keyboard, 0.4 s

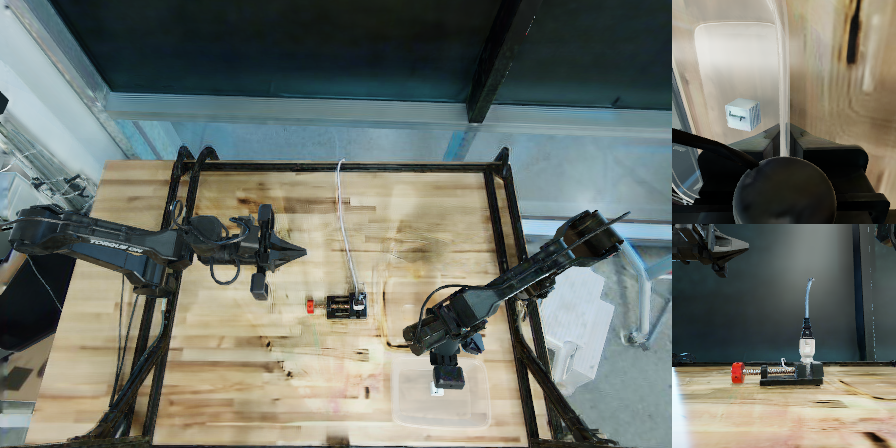R 237 998 114, -2 93 -37, 4 37 93, 3. Camera 1043, 0 91 42, 100 0 0

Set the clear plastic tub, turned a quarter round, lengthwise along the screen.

> f4 s1 x3
